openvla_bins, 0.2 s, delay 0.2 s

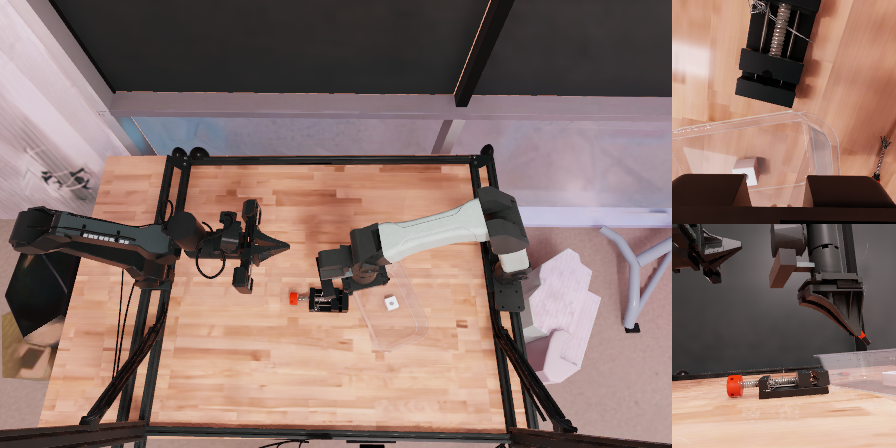R 106 131 1020, 2 39 92, -21 -90 38, 8. Camera 1084, 1 -40 -92

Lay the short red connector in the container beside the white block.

129 135 144 128 128 128 0
